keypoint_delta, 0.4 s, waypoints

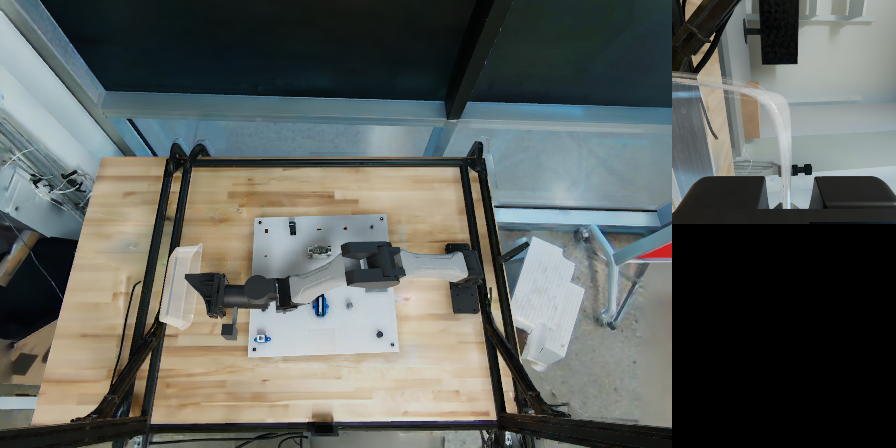R -341 939 264, -99 -10 1, 10 -99 0, 5. Camera 1072, 1 92 40, 100 -1 0

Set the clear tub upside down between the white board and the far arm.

R520499500502545501496511500
